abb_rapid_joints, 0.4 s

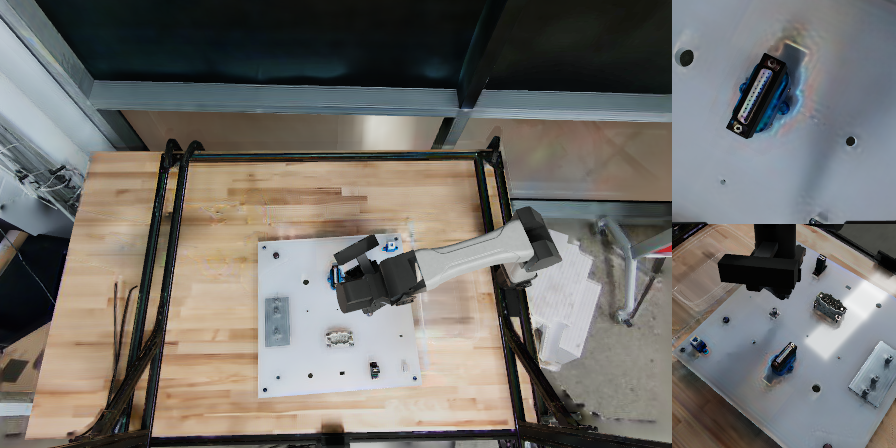R joints 14 108 95 -65 19 73, 383 83 121, 26 -26 -93, -86 -51 -10, 13. Camera 471 268 1065, -2 -37 -93, -100 1 2
MoveAbsJ [14.2,108.2,94.5,-64.7,18.5,72.6], vmax, fine, tool0;
g_MoveTo 13.4;

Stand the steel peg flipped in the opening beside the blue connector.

MoveAbsJ [18.6,111.4,94.8,-52.5,38.6,60.2], vmax, fine, tool0;
g_MoveTo 0.0;
